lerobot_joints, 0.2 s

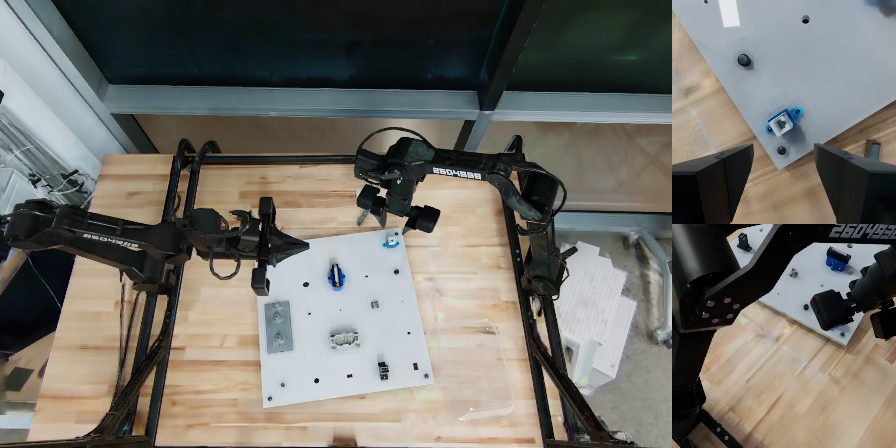R joints -25 116 93 -72 -13 90, 345 -117 95, 2 24 -97, 90 -42 -9, 45. Camera 465 308 1047, 2 -41 -91, -100 -1 -2
{"j1.pos": -25.1, "j2.pos": 115.6, "j3.pos": 92.9, "j4.pos": -72.3, "j5.pos": -13.0, "j6.pos": 89.9, "grip.pos": 56}

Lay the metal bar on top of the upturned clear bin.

{"j1.pos": -25.5, "j2.pos": 122.6, "j3.pos": 102.0, "j4.pos": -73.3, "j5.pos": -10.5, "j6.pos": 91.1, "grip.pos": 57}
